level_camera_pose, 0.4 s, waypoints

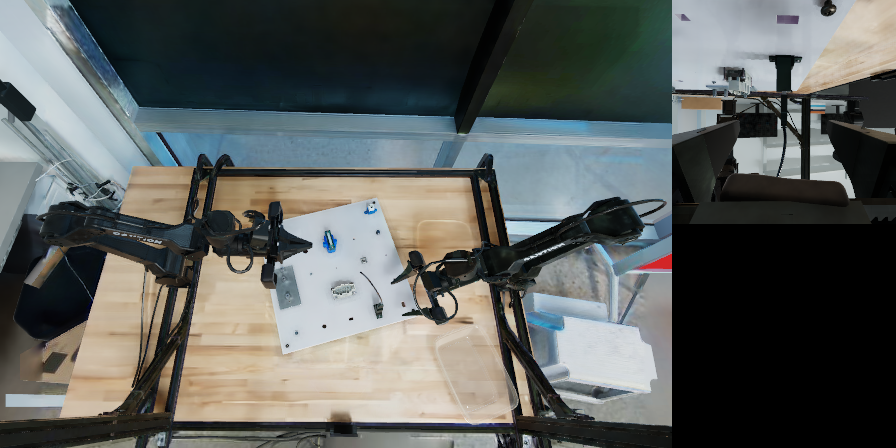R 167 917 236, -87 43 -25, 28 1 -96, 80. Camera 1028, 0 90 44, 100 0 0
R542729309413543475528501404080

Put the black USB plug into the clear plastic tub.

R542729309413543475528501404077
